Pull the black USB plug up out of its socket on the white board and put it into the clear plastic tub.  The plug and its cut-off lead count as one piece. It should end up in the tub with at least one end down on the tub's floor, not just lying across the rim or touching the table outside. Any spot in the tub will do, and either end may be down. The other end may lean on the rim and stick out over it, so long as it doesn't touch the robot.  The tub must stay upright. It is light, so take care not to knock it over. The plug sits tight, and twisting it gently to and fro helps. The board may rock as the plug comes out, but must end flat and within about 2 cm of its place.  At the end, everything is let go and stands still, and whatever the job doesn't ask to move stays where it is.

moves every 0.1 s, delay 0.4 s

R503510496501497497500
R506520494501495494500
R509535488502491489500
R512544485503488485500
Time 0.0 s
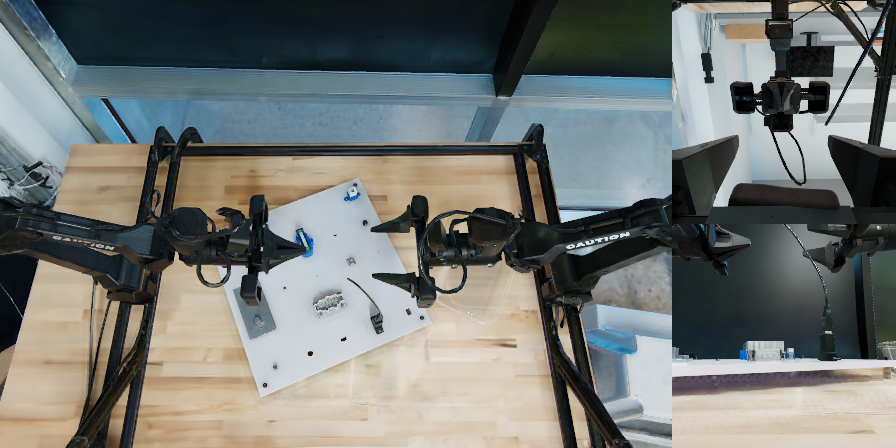C565 R520691324400498503497496400080

R515553482504485483500
R515555481504485482500
R514552482504486483500
R513546484503488485500
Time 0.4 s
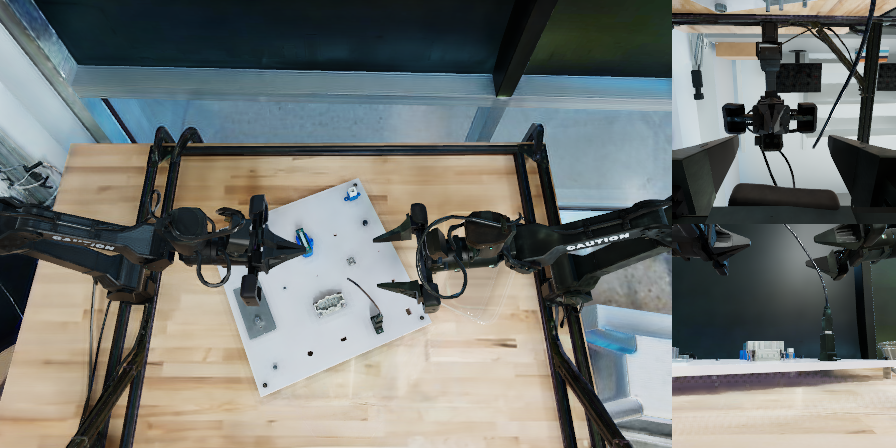C565 R523703320401512492507498400080

R511536488502491489500
R508529490502492491500
R506520493502494493500
R504513496501496496500
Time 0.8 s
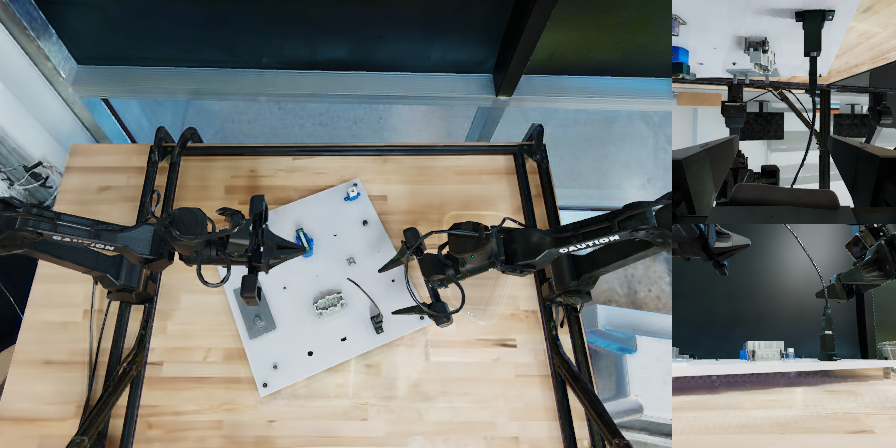C565 R528723313410535475526499403080

R502506498
R501502499
hold
hold
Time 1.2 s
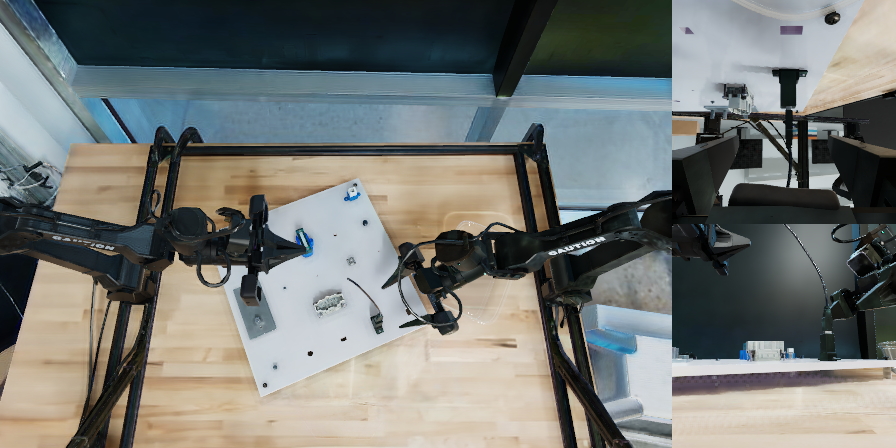C565 R530732310416544469534498406080

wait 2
R493504496500500500460
R487507494500500500460
R486506494500500500463
R489505495500500500482
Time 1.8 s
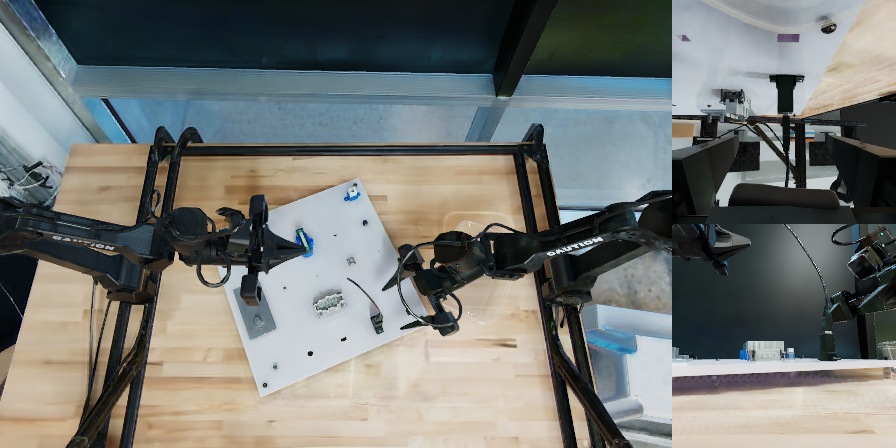C565 R530733310416544468535498406080

R492504496500500500493
R493503497
R495502498
R495502498
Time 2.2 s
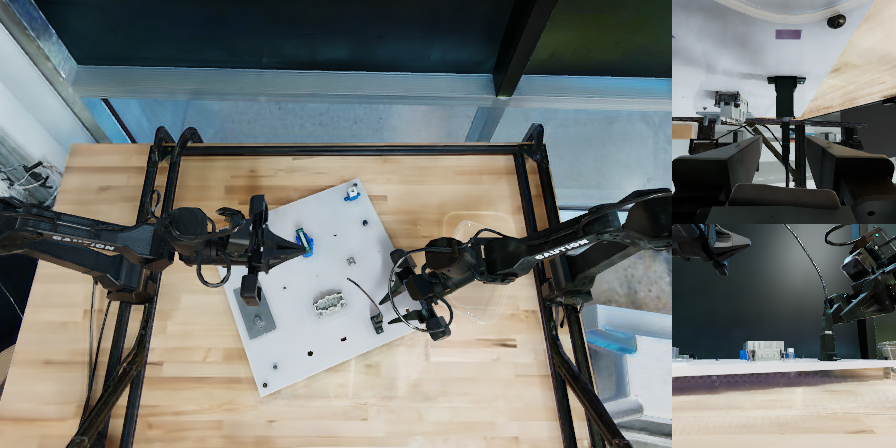C565 R525736308416545468535498406032

R495502498
R494502498
R495503498
R497502499
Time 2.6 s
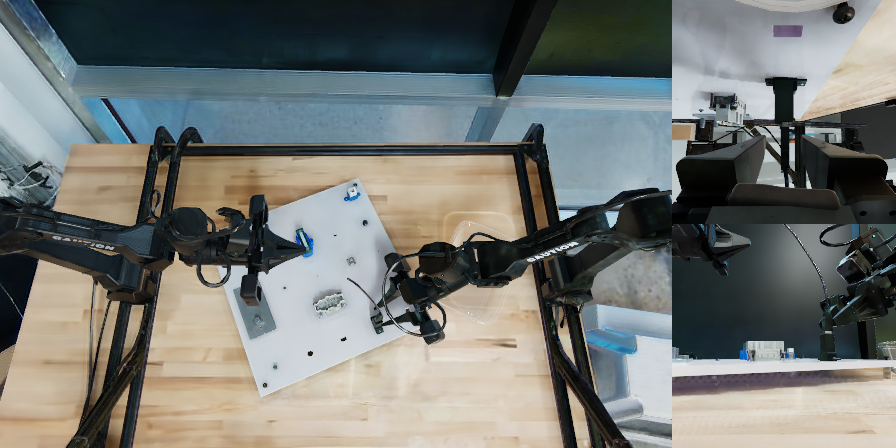C565 R523737307416545468535498406032

hold
hold
hold
R500500500500500500469
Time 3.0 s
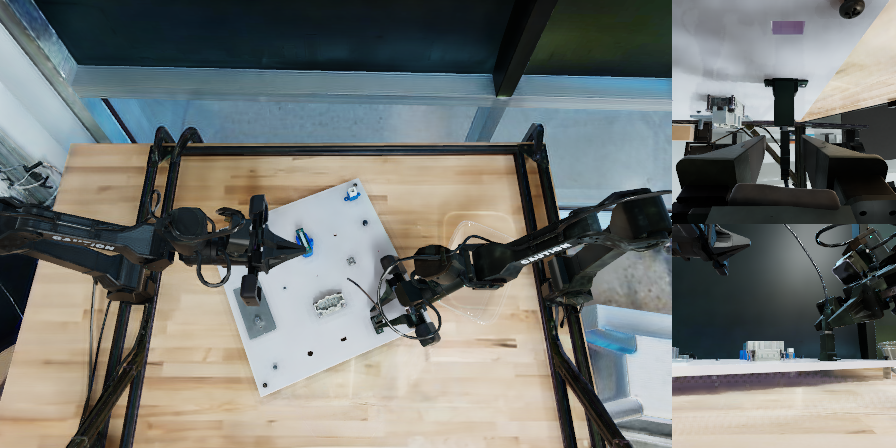C565 R522738306416545468535498406032

R500500500500500500469
R500500500500500500482
R500500500500500500494
R500500500500500500494
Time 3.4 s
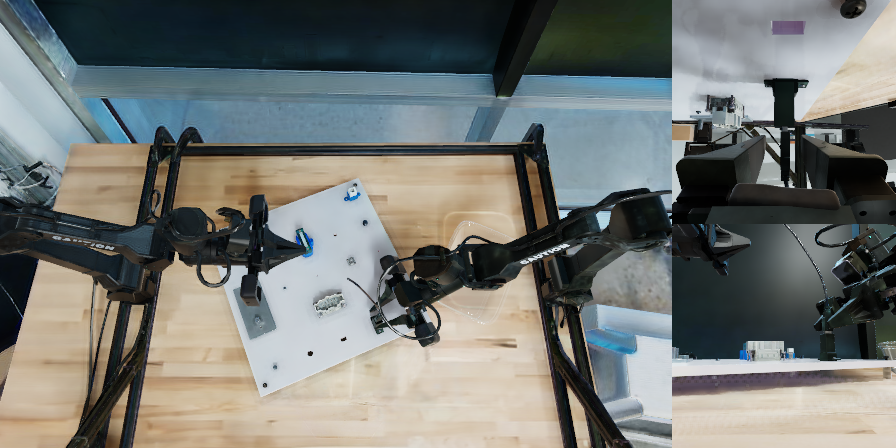C565 R521738306416545468535498406025

R500500500500500500494
R499496500
R499493500499500502494
R499492499499497502494
R499492499499494502494
R498491499499499502494
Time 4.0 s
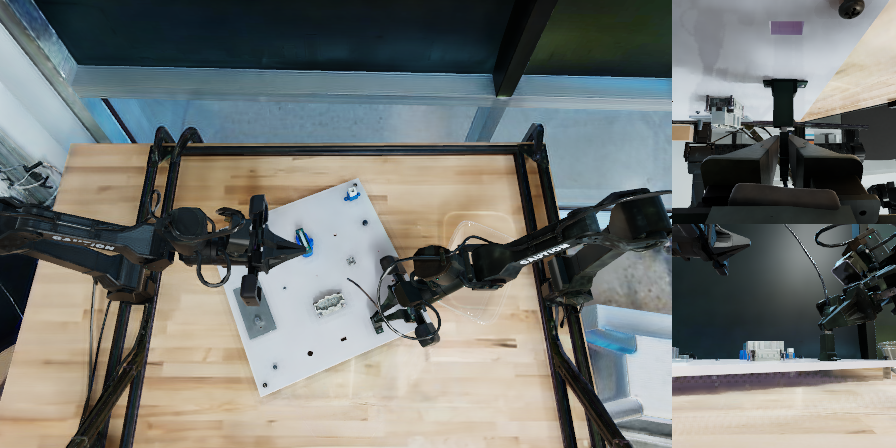C565 R521738306417545468535498406008

R498491499500504502494
R498492499500507502494
R498492500500507502494
R498493500500501502494
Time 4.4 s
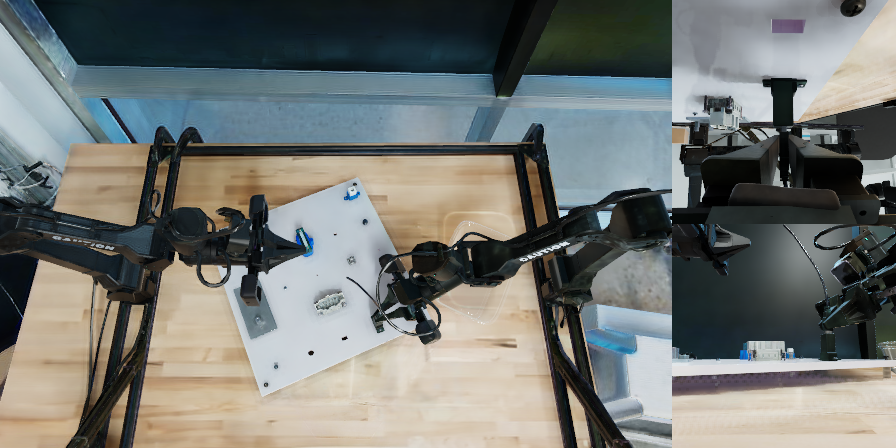C565 R522737306418545465538497407008

R498492499499495502494
R498491498499492502494
R498492498500492502494
R497492499500498502494
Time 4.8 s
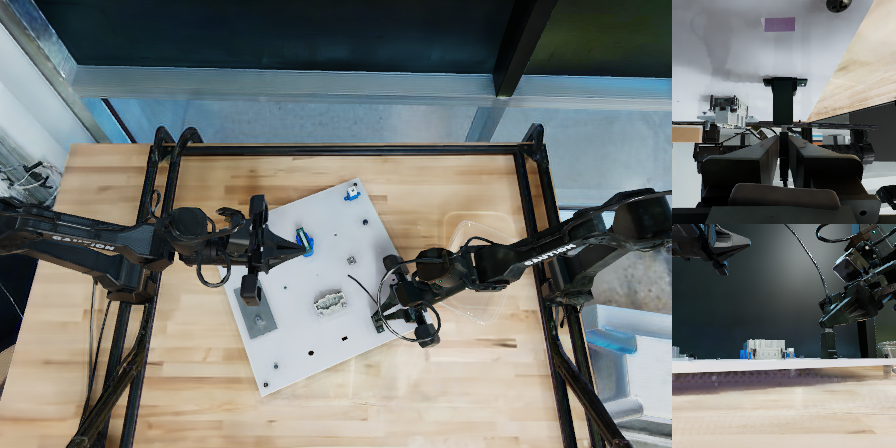C565 R522737306415546472530497405008

R497491499500504502494
R498492499500506502494
R498492500500504503494
R498493500500500502494
